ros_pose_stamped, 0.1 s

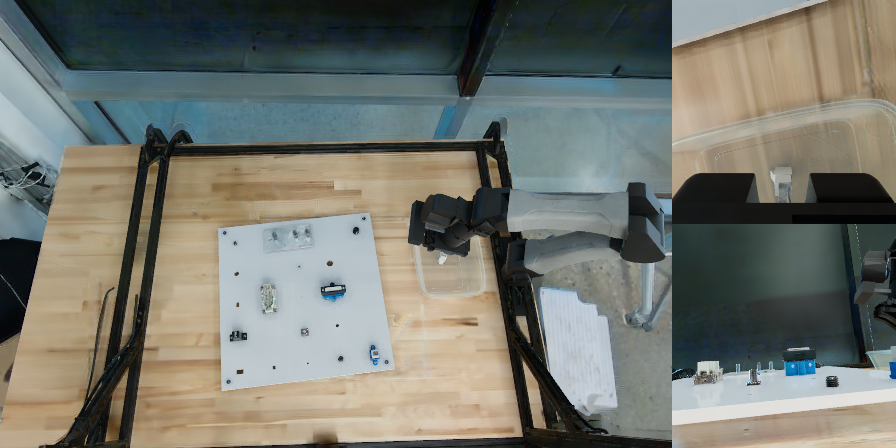R 163 -46 66, 22 -4 -98, -19 -98 0, 7. Camera 456 289 1058, -2 -38 -92, -100 2 2
pose: {position: {x: 0.1627, y: -0.0459, z: 0.0661}, orientation: {x: 0.990, y: -0.092, z: 0.110, w: 0.011}}
gripper: {position: 0.0066}

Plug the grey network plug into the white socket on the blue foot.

pose: {position: {x: 0.1626, y: -0.0456, z: 0.0723}, orientation: {x: 0.990, y: -0.092, z: 0.110, w: 0.011}}
gripper: {position: 0.0000}
